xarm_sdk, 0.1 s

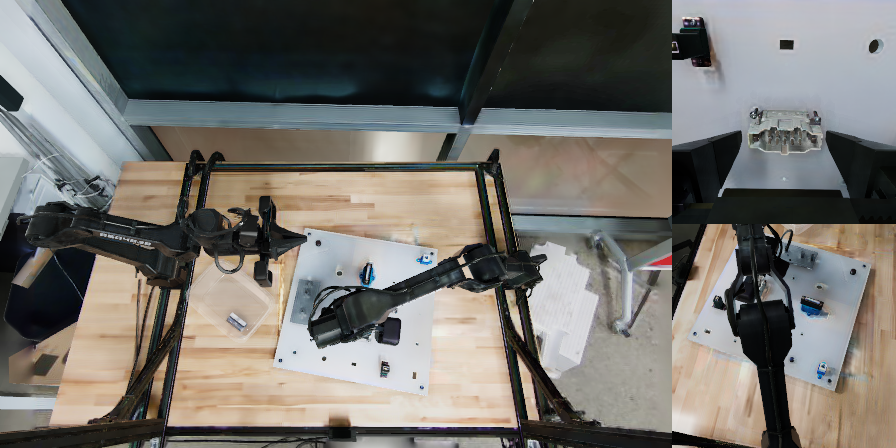R 415 146 62, -4 -2 -100, 99 -15 -4, 77. Camera 469 302 1031, 1 -42 -91, -100 -1 0
arm.set_servo_cartesian([415.4, 146.1, 61.6, -177.8, 1.6, 81.3])
arm.set_gripper_position(825)

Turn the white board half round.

arm.set_servo_cartesian([415.4, 146.1, 53.3, -177.6, 1.6, 81.5])
arm.set_gripper_position(832)
